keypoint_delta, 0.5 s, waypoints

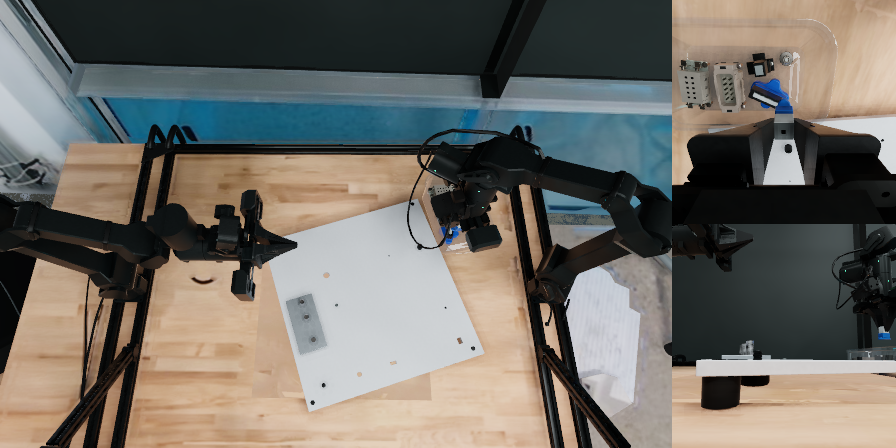R 274 913 427, 1 100 0, 23 0 -97, 16. Camera 1030, 0 91 42, 100 0 0

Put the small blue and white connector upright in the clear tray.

R521541490506501485499501513
